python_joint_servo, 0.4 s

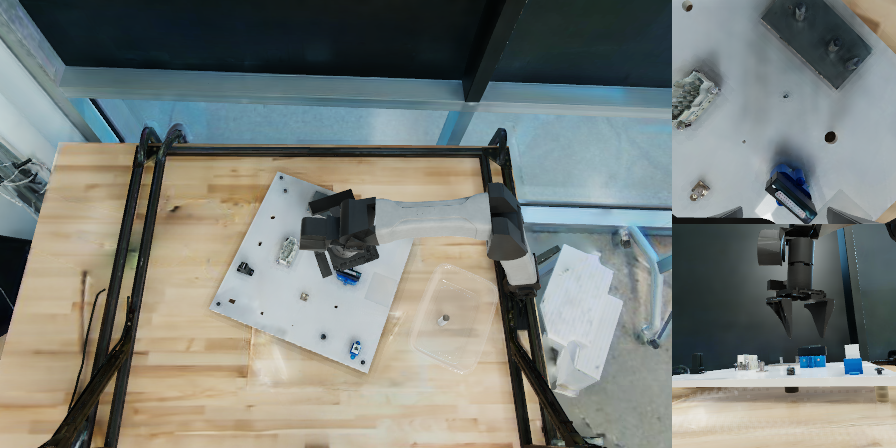R joints -2 118 106 -71 14 66, 405 -17 102, 9 -24 -97, -93 -36 0, 74. Camera 449 296 1067, -2 -40 -92, -100 0 2
arm.servo_j([-0.039, 2.064, 1.842, -1.243, 0.241, 1.154])
arm.gripper.move(0.074)

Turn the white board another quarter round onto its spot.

arm.servo_j([-0.050, 2.113, 1.901, -1.438, 0.229, 1.864])
